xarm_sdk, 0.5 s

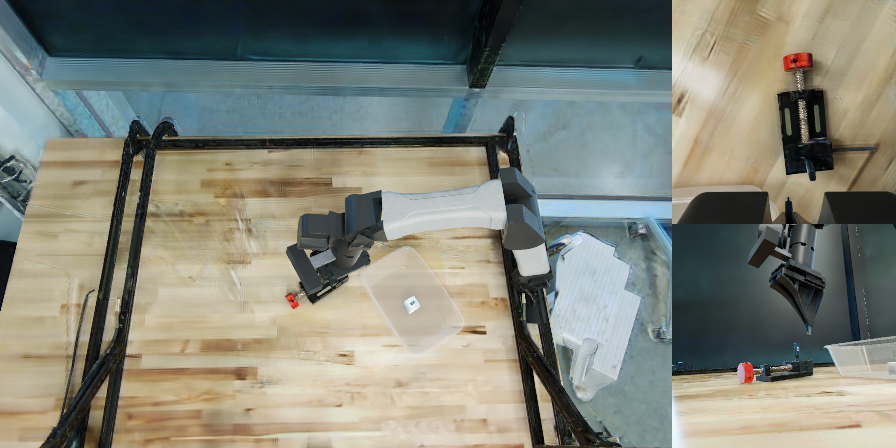R 395 -5 115, 19 8 -98, 47 -88 2, 5. Camera 441 317 1080, -1 -39 -92, -100 1 1
arm.set_servo_cartesian([395.5, -5.3, 114.6, 179.0, -12.1, 28.5])
arm.set_gripper_position(61)

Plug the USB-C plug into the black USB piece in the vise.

arm.set_servo_cartesian([417.2, -13.6, 115.0, 179.5, -13.3, 28.9])
arm.set_gripper_position(0)
